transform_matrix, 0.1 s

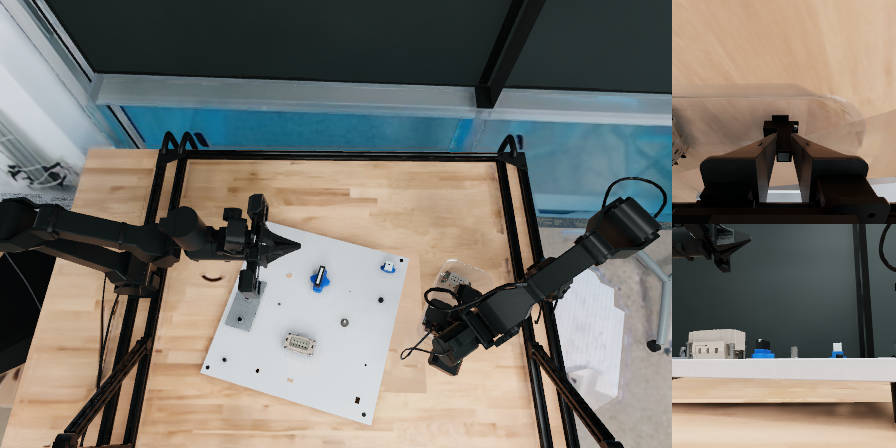R 227 107 34, 24 -11 -96, 41 91 0, 13. Camera 459 307 1029, 1 -42 -91, -100 -2 0
matrix: -0.880 0.410 0.239 0.227 0.395 0.912 -0.109 0.107 -0.262 -0.002 -0.965 0.034; gripper: 0.013

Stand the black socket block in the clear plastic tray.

matrix: -0.883 0.406 0.235 0.227 0.391 0.914 -0.111 0.107 -0.260 -0.006 -0.966 0.031; gripper: 0.000
